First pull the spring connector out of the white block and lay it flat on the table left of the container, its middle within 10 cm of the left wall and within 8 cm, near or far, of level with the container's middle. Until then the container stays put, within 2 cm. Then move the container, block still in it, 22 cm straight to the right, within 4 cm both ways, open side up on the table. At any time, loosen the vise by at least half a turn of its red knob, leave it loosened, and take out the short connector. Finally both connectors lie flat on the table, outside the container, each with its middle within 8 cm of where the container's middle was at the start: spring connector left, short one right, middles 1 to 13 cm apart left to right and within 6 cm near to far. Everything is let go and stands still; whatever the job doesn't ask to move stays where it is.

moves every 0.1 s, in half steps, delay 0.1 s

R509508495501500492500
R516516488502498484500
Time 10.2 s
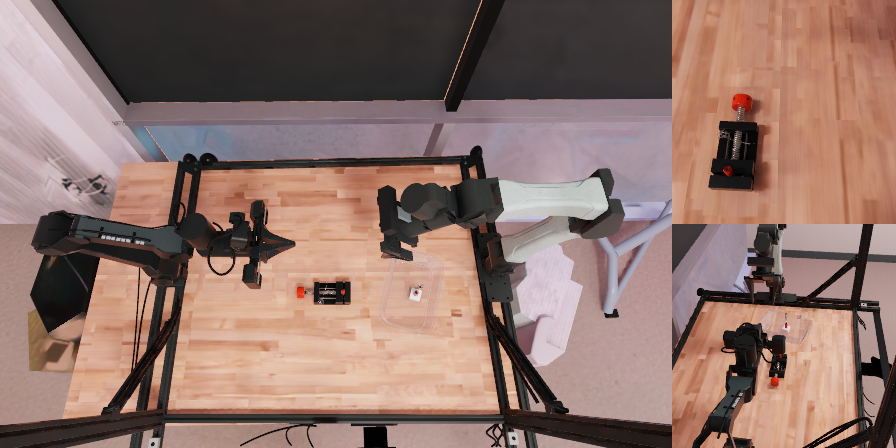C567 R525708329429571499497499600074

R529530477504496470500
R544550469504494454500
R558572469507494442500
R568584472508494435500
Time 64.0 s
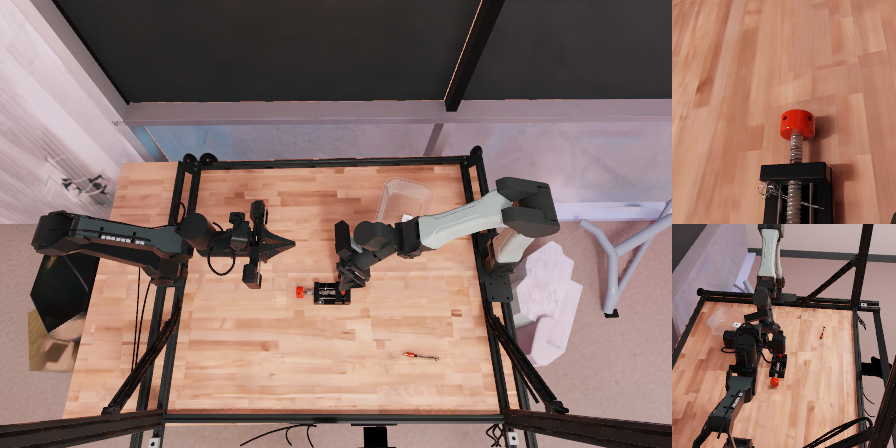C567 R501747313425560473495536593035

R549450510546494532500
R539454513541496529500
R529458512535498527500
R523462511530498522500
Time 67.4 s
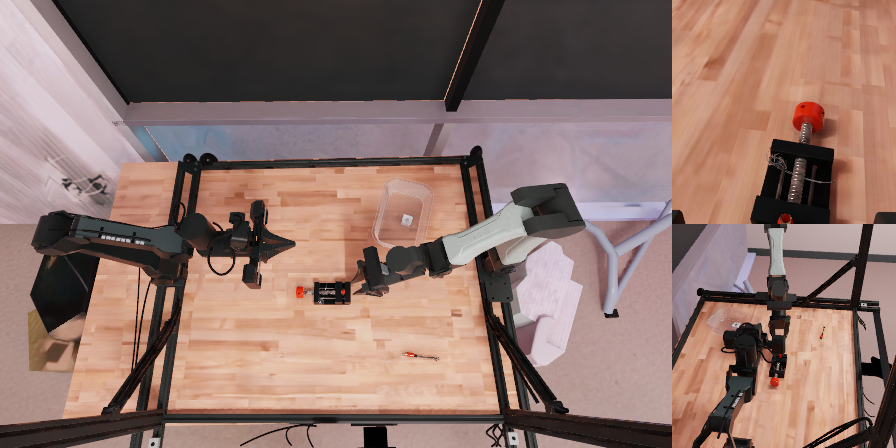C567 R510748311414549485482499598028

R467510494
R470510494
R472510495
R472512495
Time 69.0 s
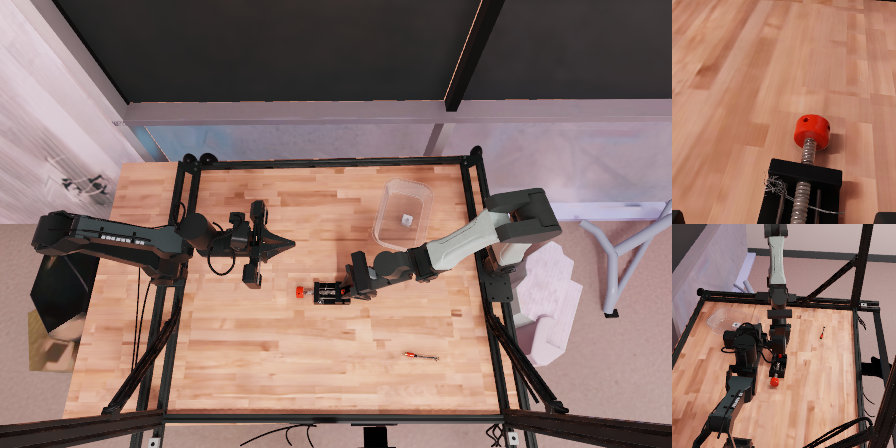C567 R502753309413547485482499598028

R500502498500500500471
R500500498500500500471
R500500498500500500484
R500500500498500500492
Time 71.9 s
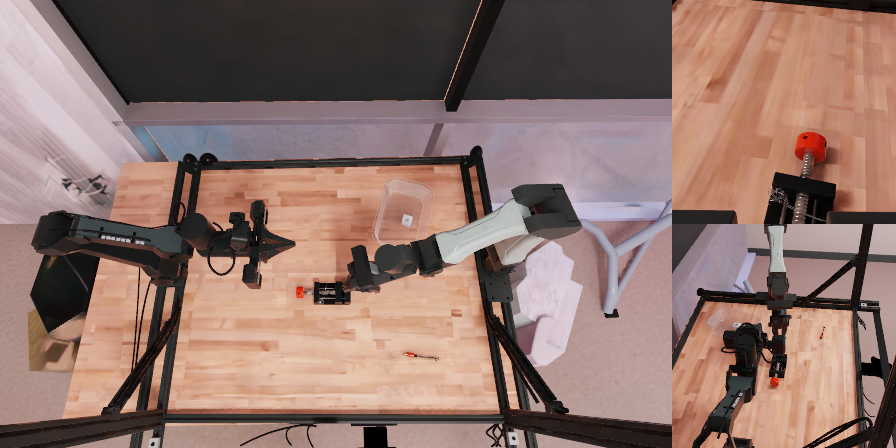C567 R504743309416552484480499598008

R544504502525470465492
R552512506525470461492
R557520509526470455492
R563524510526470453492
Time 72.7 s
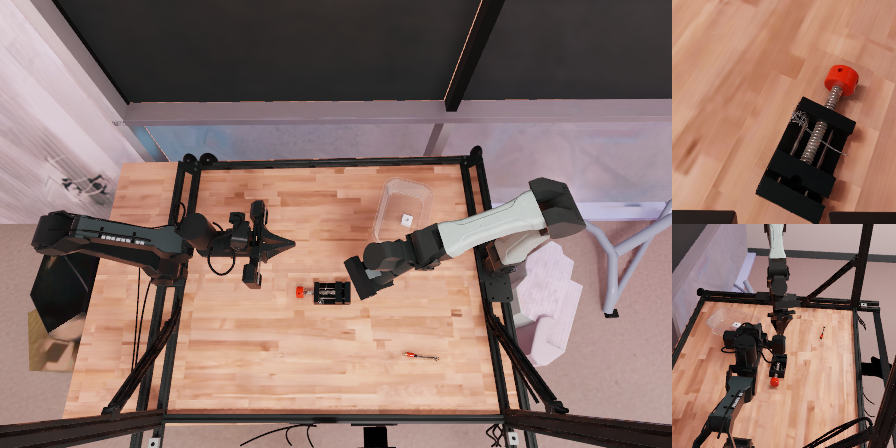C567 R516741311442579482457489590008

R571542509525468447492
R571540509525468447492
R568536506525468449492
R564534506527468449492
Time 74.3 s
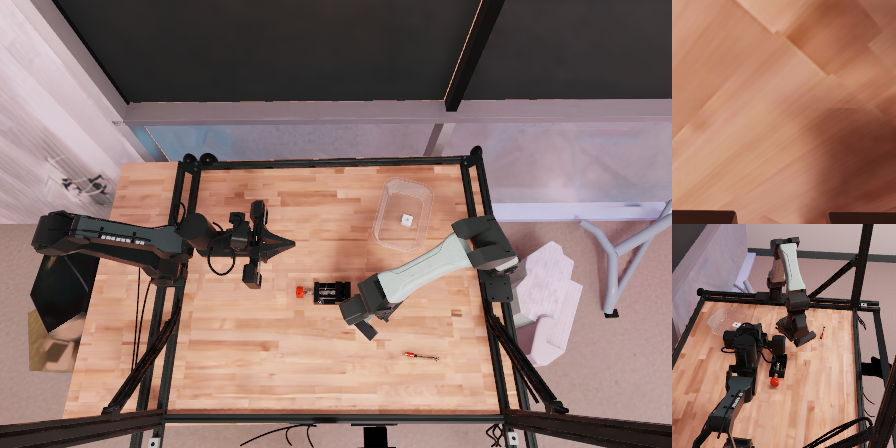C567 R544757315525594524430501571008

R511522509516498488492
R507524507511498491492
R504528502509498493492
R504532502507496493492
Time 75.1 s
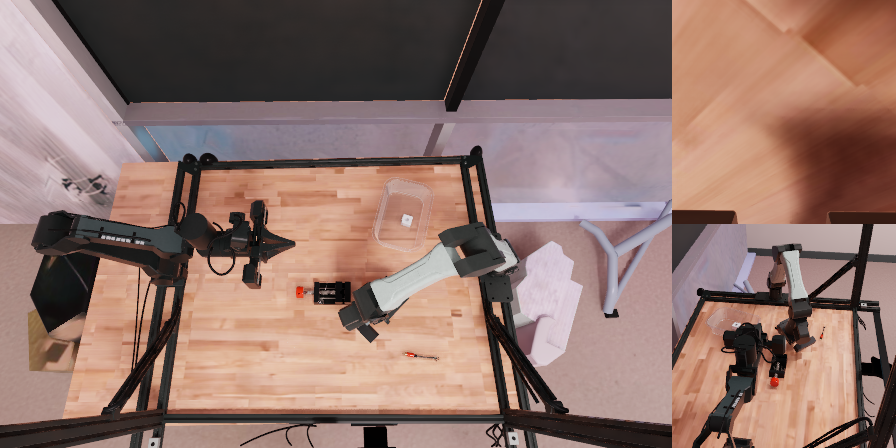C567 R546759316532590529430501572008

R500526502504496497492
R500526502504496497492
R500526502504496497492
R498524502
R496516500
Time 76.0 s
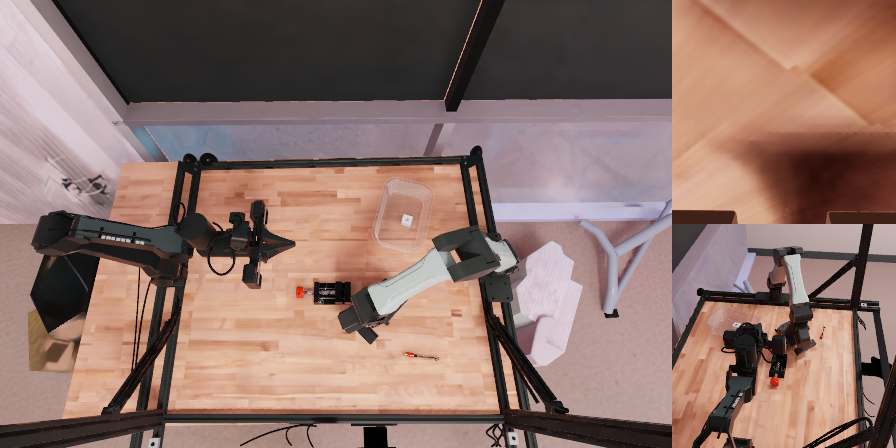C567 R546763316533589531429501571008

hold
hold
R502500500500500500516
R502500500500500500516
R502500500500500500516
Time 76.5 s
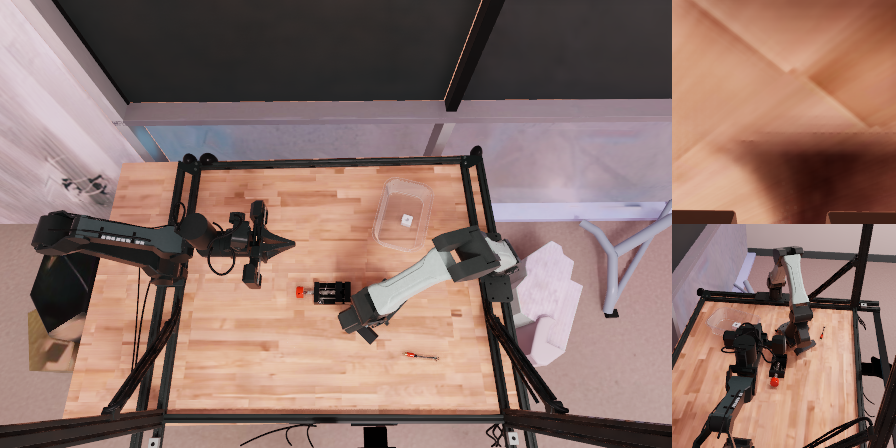C567 R546763316533589532429501571017

hold
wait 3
R500482498500512504500
R503466494497522508500
R504446486496534516500
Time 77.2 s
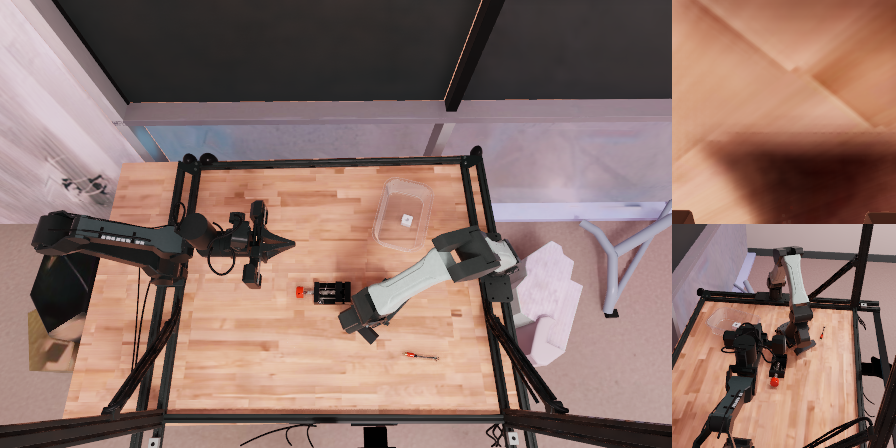C567 R546763316533589532430500571025

R505426478492544519500
R509420457489552523500
R516424439487556523500
R520440422487556521500
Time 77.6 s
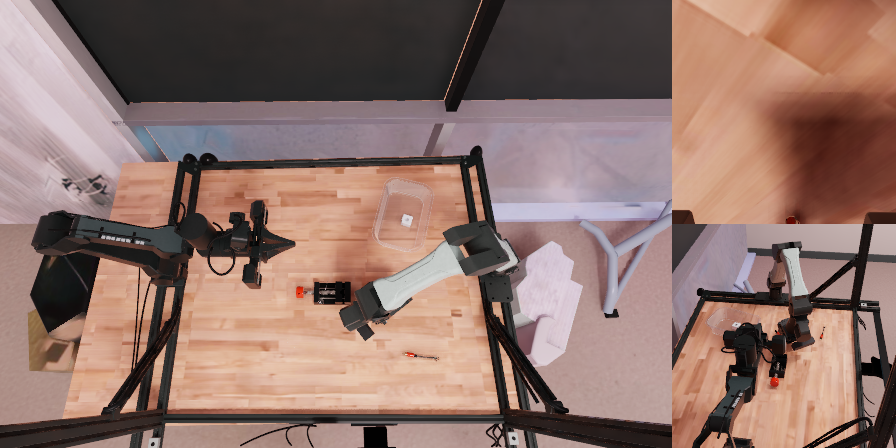C567 R546757313528592527442494581025

R523450412488556519500
R524454402488554519500
R521454398485554520500
R517454399485554524500
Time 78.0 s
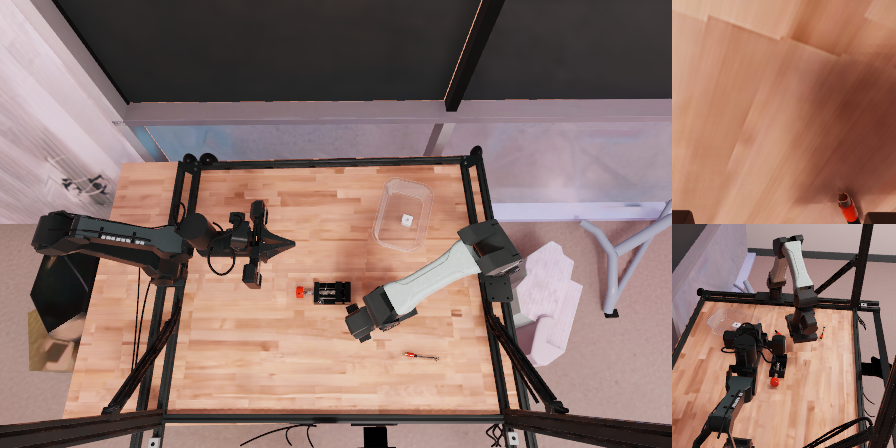C567 R549754303524595520463490592025

R512456401483554526500
R511460399483554526500
R509464398483554526500
R507470426486542518500
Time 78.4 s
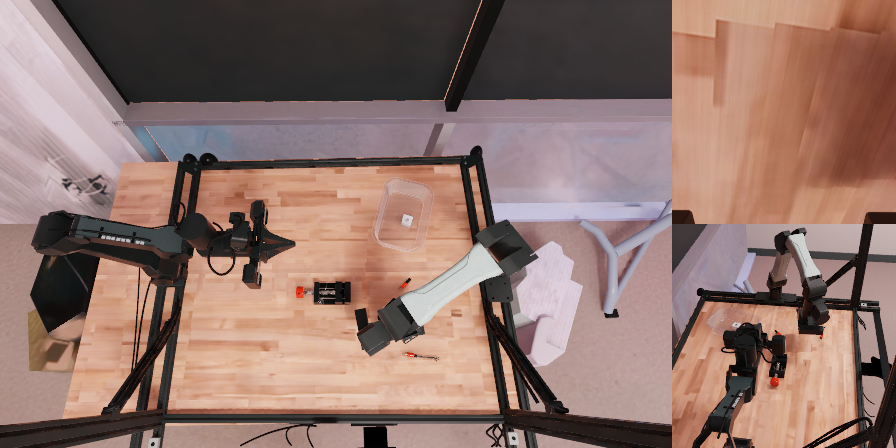C567 R552750291517598514481489598025

R504472432484538518500
R504472438484536516500
R506470438484534516500
R504472448486526512500
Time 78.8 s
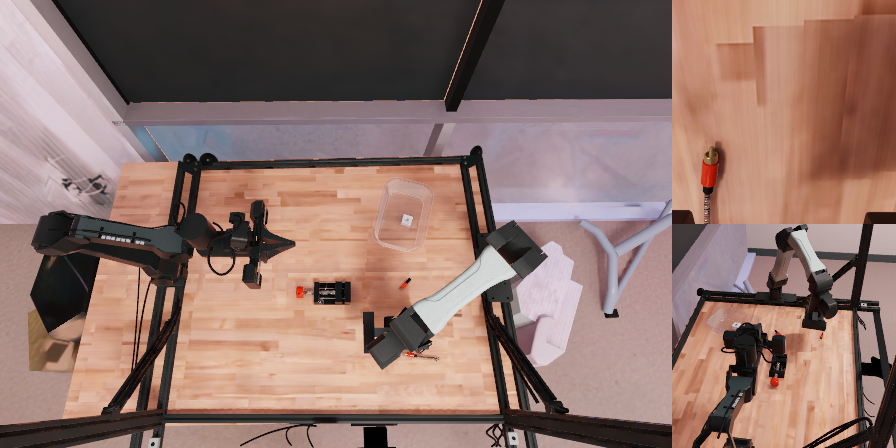C567 R553749281510599509500490600025

R505472456487522510500
R503474462487520510500
R502472464487516510500
R502470466487514510500
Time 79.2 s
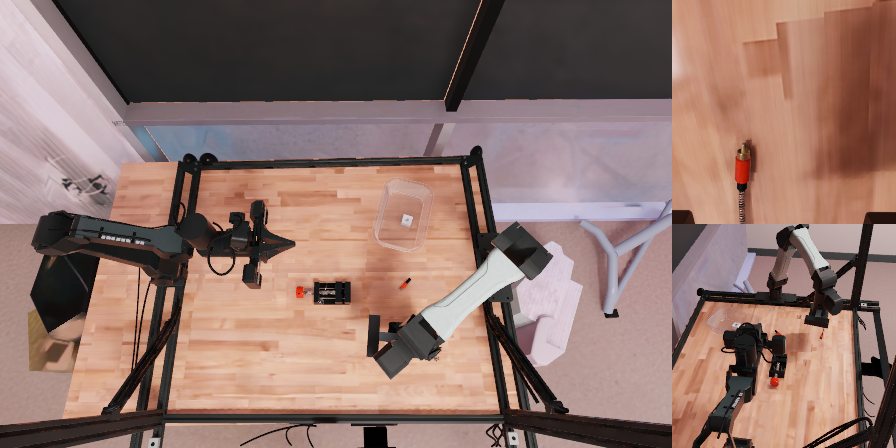C567 R554749276506600508508492599025

R502472470487512508500
R501472474489512507500
R503472476489508507500
R503472474489504509500
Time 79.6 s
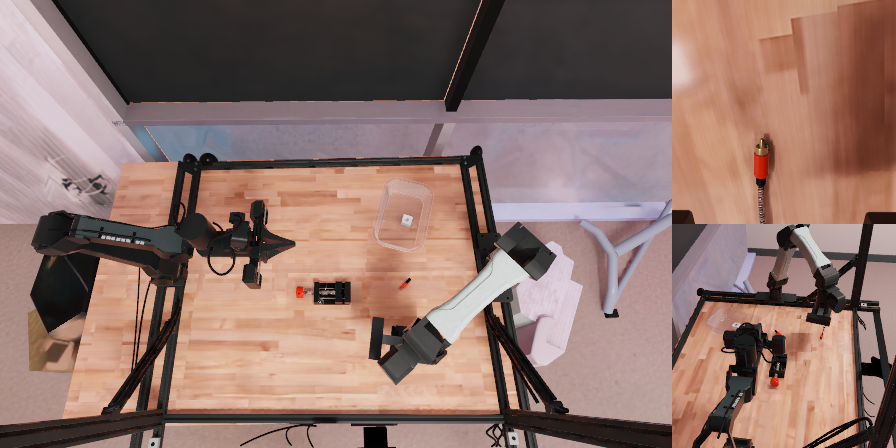C567 R554748273504600506513494599025

R503472478489504509500
R500472482489504507500
R498472488489504505500
R499474492489504505500
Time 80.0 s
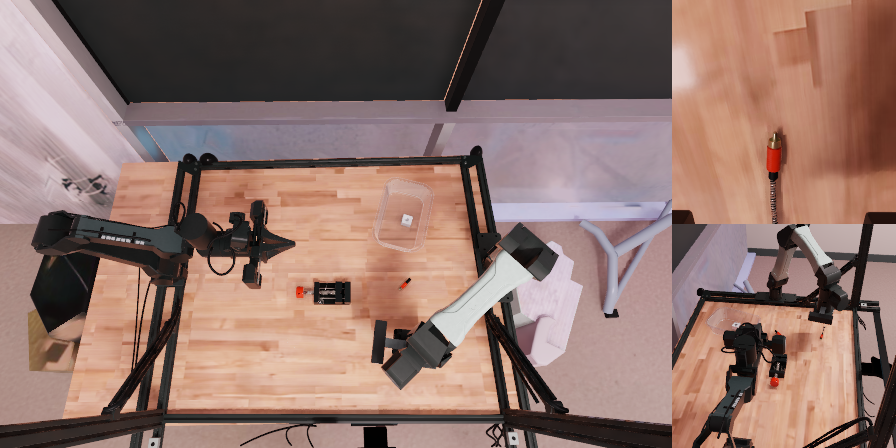C567 R555748271502600505513495599025

R499474492489504505500
R499474492489504505500
R499478494492502503500
R499488496
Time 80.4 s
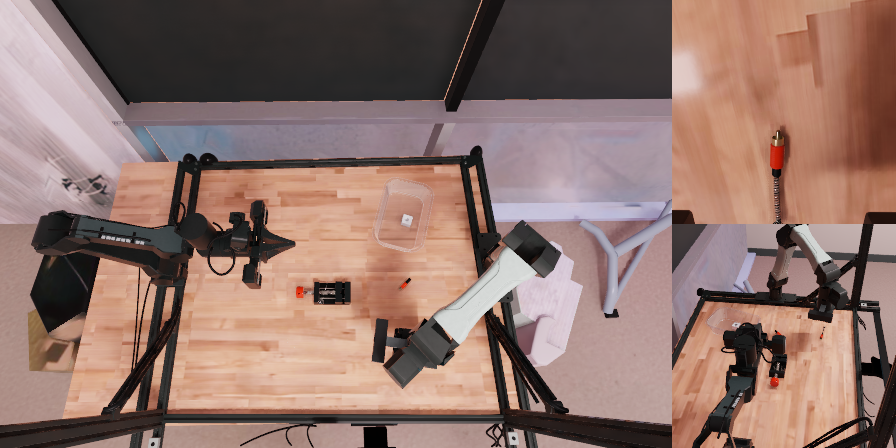C567 R555746270500600502514498599025

R500496496
hold
hold
hold
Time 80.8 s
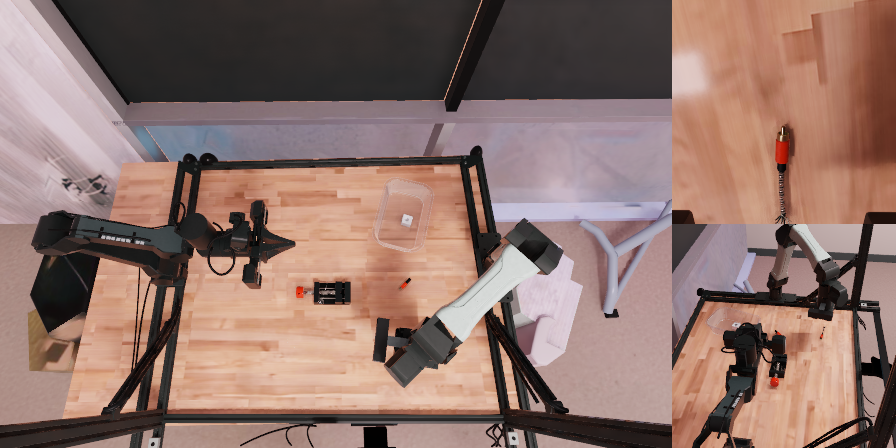C567 R555745270500600501514499599025

hold
hold
R492516501
R484530502502496500500
R473552503
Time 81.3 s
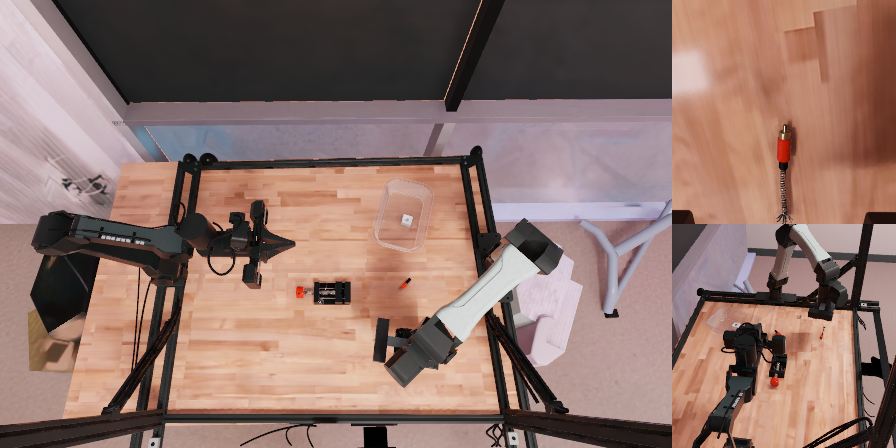C567 R555744269500600500514500599025

R469570506502494498500
R473572509504494497500
R480572512504494497500
R487564508502494498500
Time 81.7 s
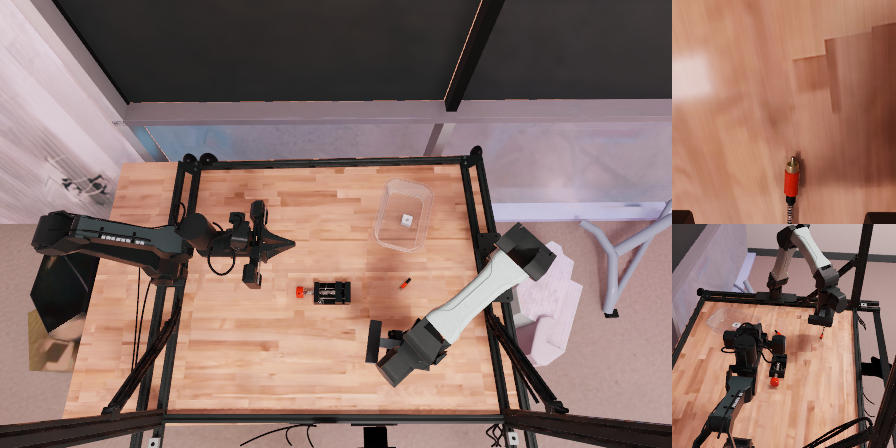C567 R551750269499600499514501599025

R489560509502494498500
R491552511504494497500
R493548511504496497500
R499546512505496495500
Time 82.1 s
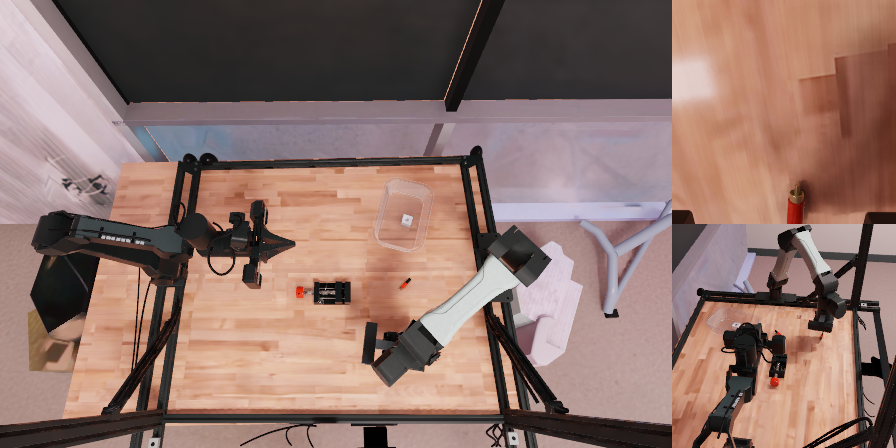C567 R549755268498600498514502599025

R500546512505496495500
R502548512505496495500
R504542515507496495500
R506542515507496495500
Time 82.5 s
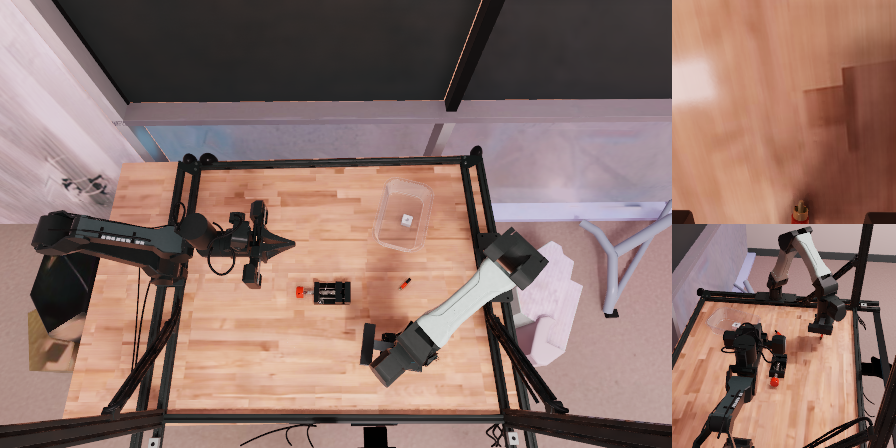C567 R548758268498600498514502599025

R504540515505496495500
R506540515507496495500
R506536515507496493500
R506532515507496495500
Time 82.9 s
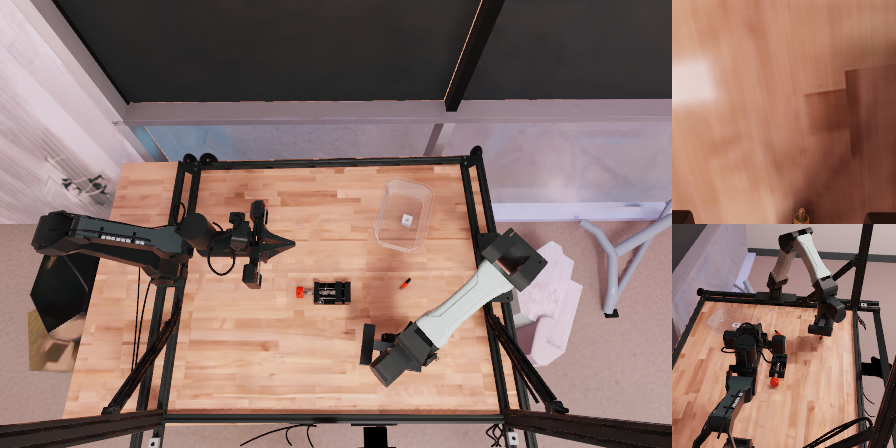C567 R548760268497600498514503599025

R506530515507496495500
R506528515507496495500
R506528515507496495500
R506524515507498495500
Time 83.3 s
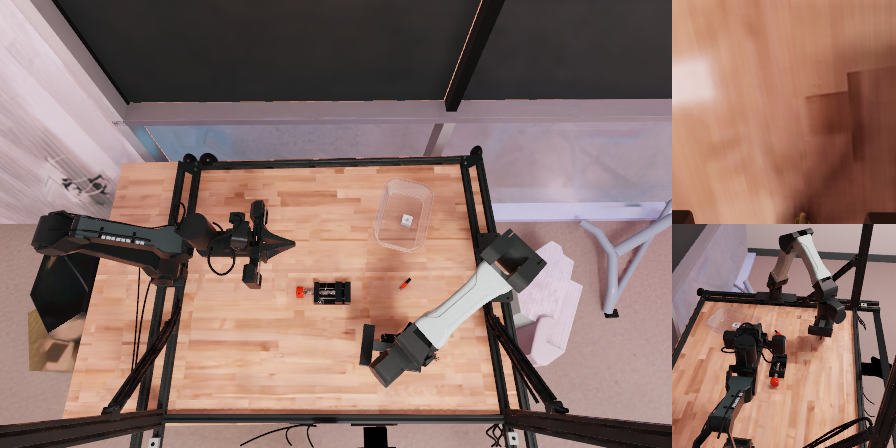C567 R548761268498600498513502599025

R504516513
R499506506
hold
hold
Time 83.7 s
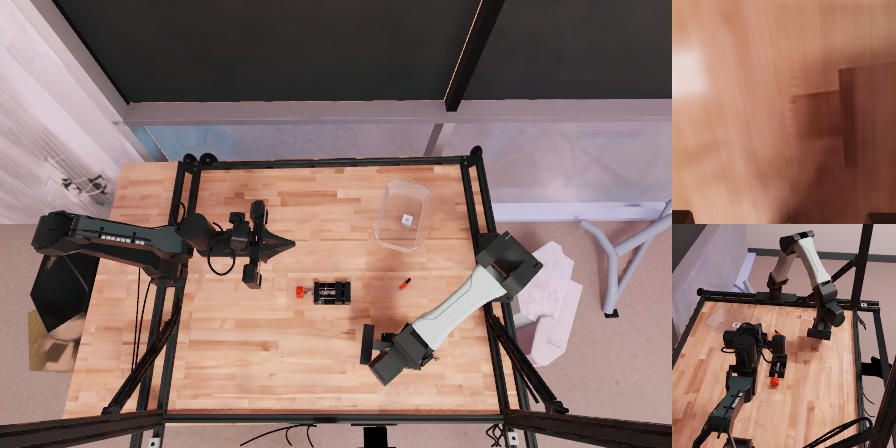C567 R549763270501600500512500599025

hold
R498500500500500500475
R498500500500500500475
R498500500500500500489
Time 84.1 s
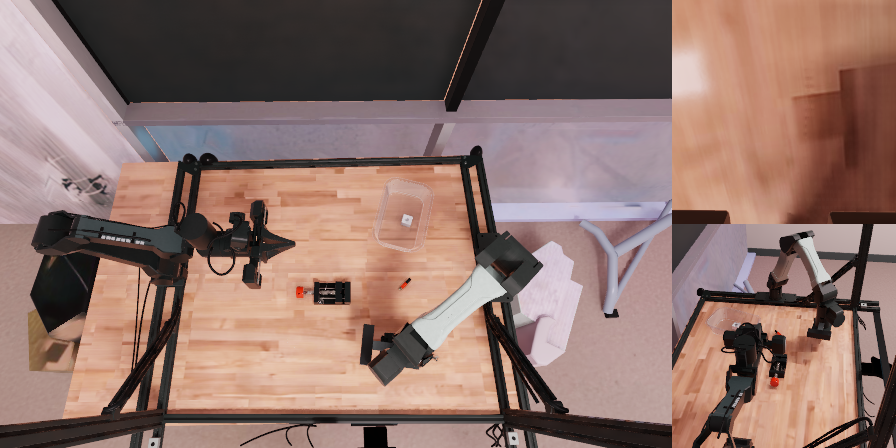C567 R549763270500600500512500599009

R498500500500500500492
R500498500500500500492
R500498500500500500492
R500482500
R500466500
R500458500
R500450500
R502456502
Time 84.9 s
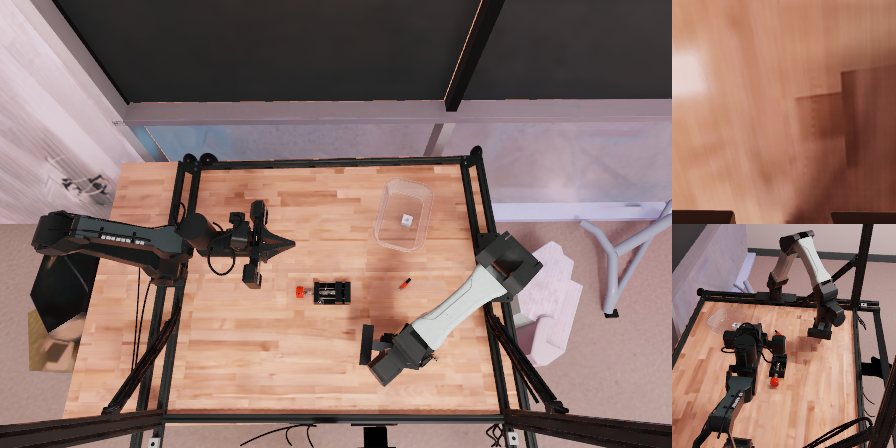C567 R549762269500600500512500599008

R504464502
R505468505
R506470503
R504470502
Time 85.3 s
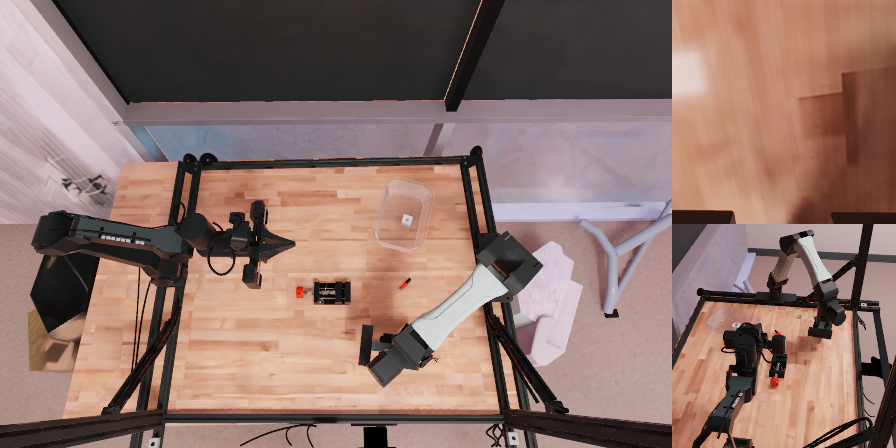C567 R548761269501600500512500599008

R504470502
R502470500
R500474498
R498482498
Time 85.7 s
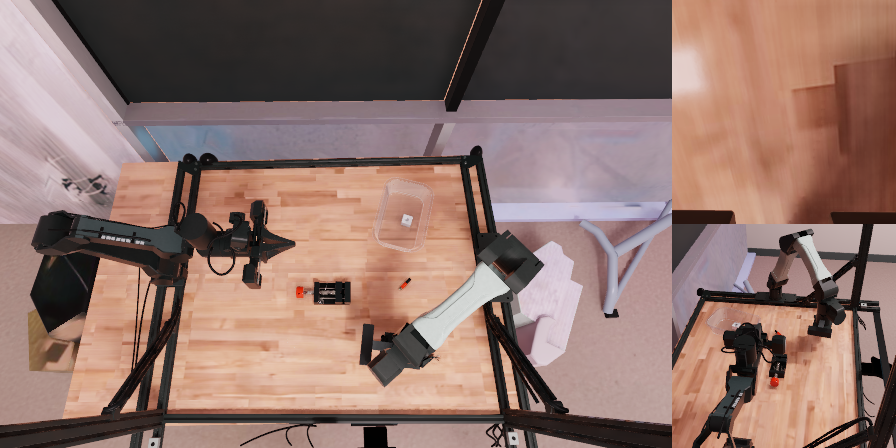C567 R549759270501600501512499599008

R498492498
hold
hold
hold
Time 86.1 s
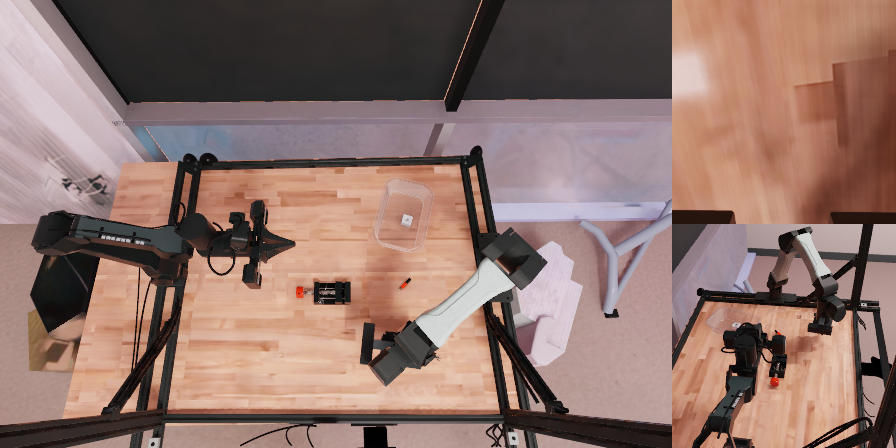C567 R549757269500600500512500599008

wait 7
R496504518500498500492
R494504535500494500492
R490506561
R490506583
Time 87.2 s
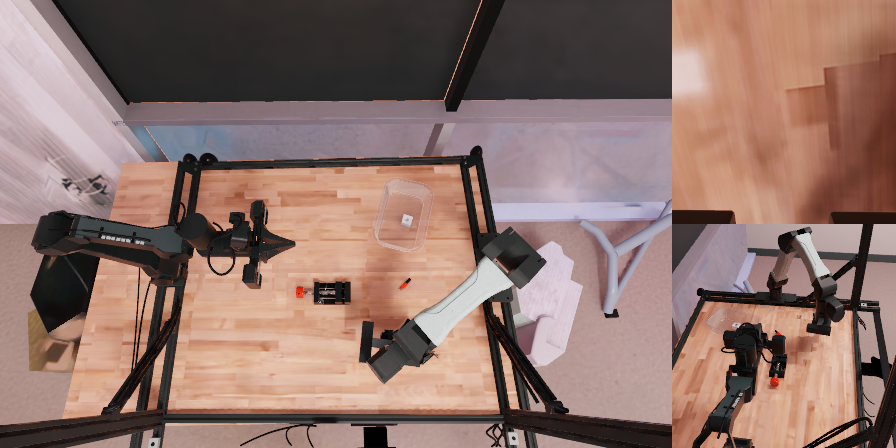C567 R548757272501600500512499599008

R489504589
R483502587497492506492
R480504582497492506492
R480506576497492506492
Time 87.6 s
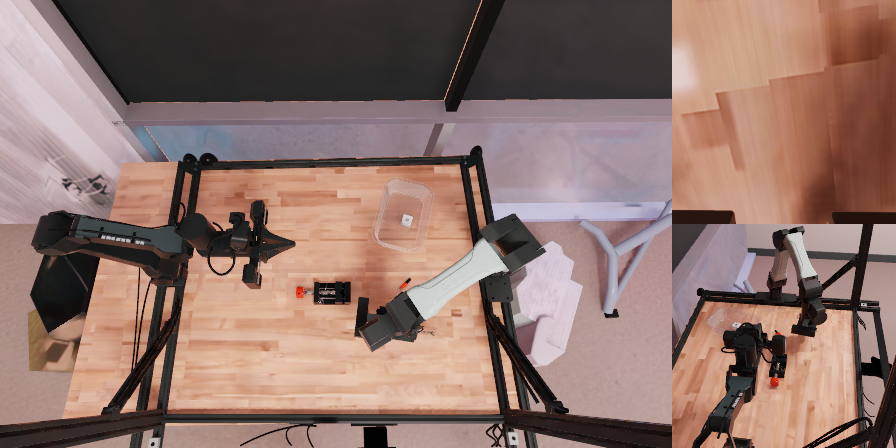C567 R547757286503600502513498599008

R485506553497492506492
R490508545497492506492
R493508539497494506492
R493510537497496506492
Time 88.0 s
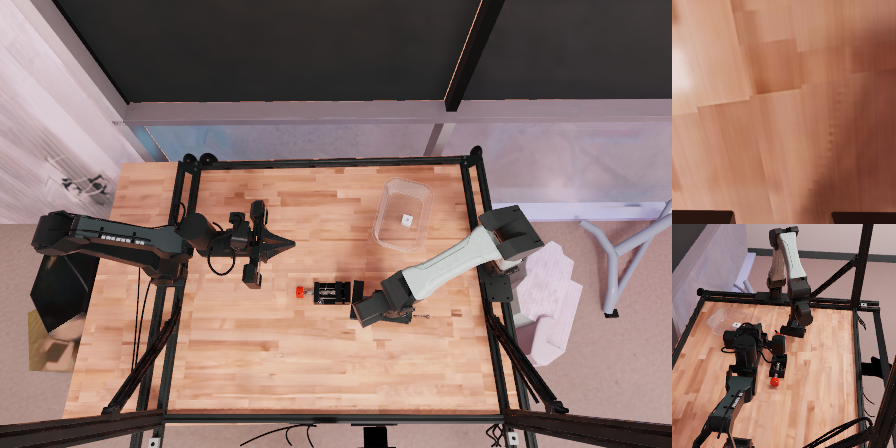C567 R544757296503600501512498599008

R492508533497498506492
R493514521497498506492
R495518511497498506492
R497522510497498506492
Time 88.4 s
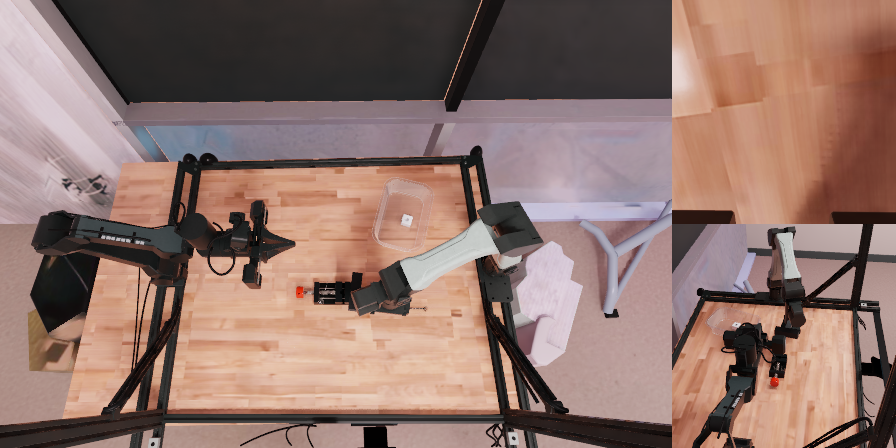C567 R544758300503600501512499599008

R497524510497500506492
R497520508
R495522505
R496524501
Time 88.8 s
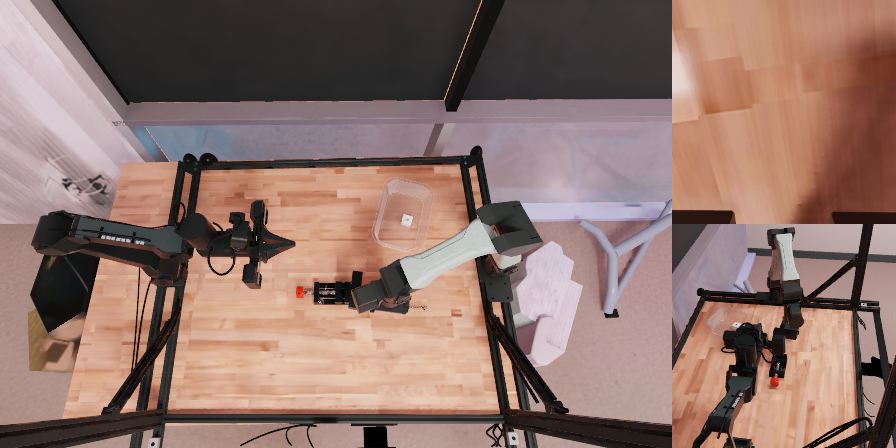C567 R543760301502600501513499599008

R500524502
R501522504
R501518504
R501516504
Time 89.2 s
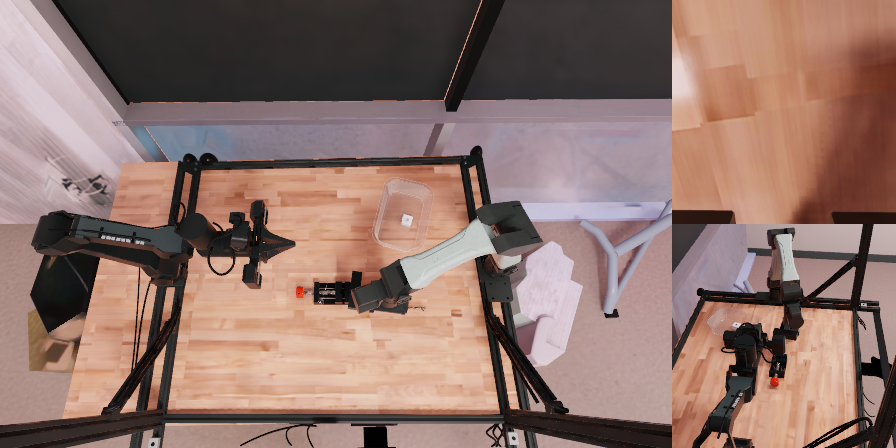C567 R543761301501600500512500599008

R503516504
R503516504
R503514504
R502510502
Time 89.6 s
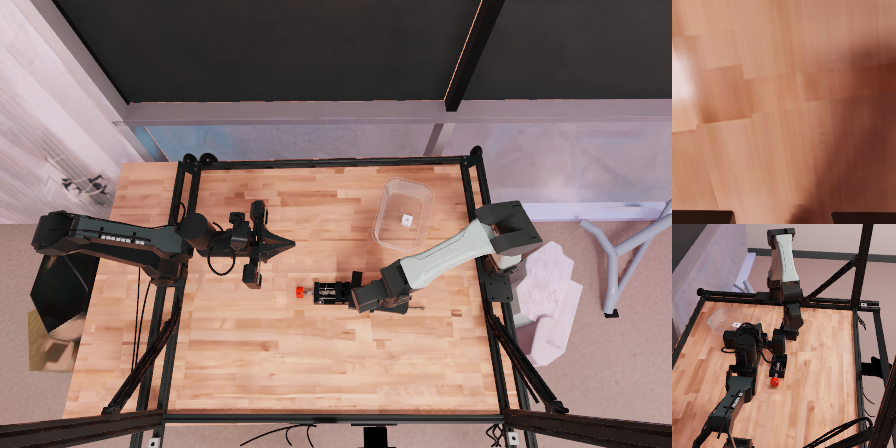C567 R543762302500600500512500599008

R500506500
R500504500
hold
hold
